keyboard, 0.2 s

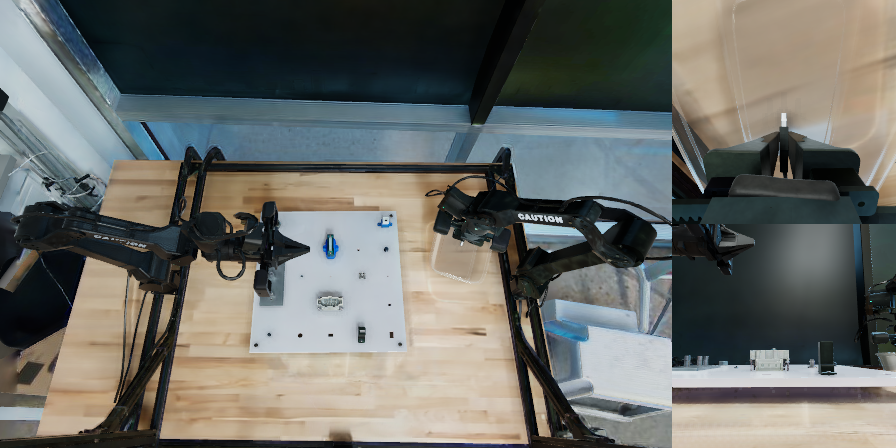R 346 1020 438, 6 98 20, -94 -1 34, 7. Camera 1050, 0 91 42, 100 0 0

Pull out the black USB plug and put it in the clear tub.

> f5 x7
